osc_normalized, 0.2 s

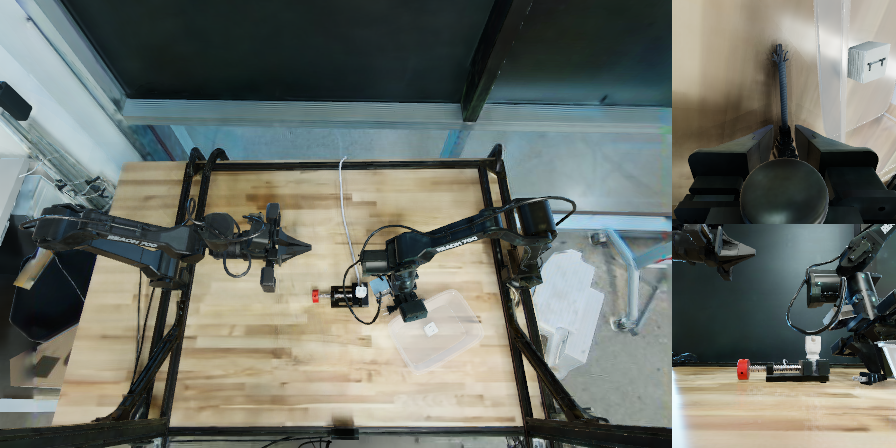R 311 72 19, -3 37 -93, -25 89 37, 20. Camera 466 307 1031, 1 -42 -91, -100 0 -1

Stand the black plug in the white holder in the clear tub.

[-0.001, 0.003, -0.008, 0.000, 0.000, 0.000, 0.72]
